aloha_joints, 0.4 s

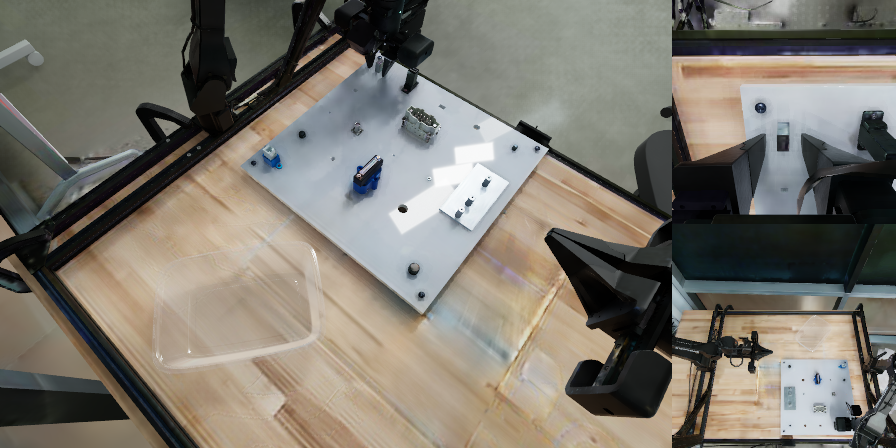R joints 63 107 71 -55 0 153, 150 293 43, -1 -1 -100, 100 0 -1, 31. Camera 488 -208 536, -30 34 -89, 74 67 0
[1.097, 1.862, 1.247, -0.968, 0.002, 2.664, 0.39]

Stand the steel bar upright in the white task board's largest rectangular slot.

[1.095, 1.833, 1.306, -1.054, 0.001, 2.662, 0.40]
